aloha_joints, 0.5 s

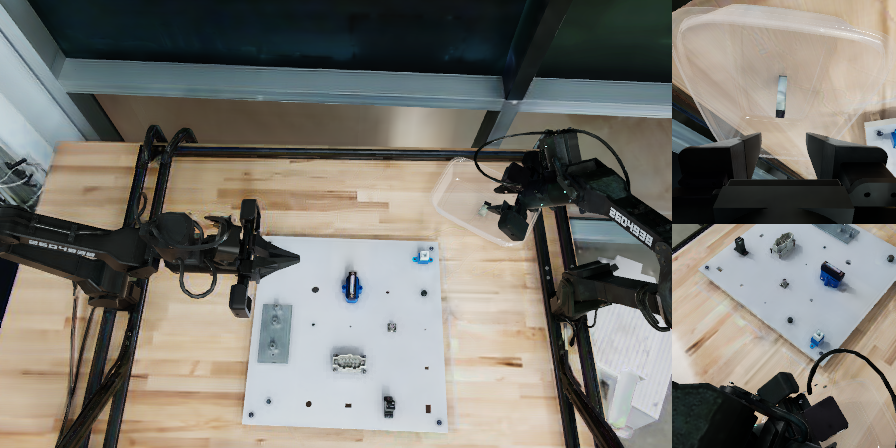R joints -73 63 31 -31 -25 -43, 142 -210 89, 53 -28 -80, 41 91 -5, 42. Camera 466 293 1034, 1 -42 -91, -100 -3 0
[-1.268, 1.095, 0.550, -0.540, -0.444, -0.752, 0.53]

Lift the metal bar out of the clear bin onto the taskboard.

[-1.312, 1.136, 0.565, -0.554, -0.453, -0.782, 0.52]
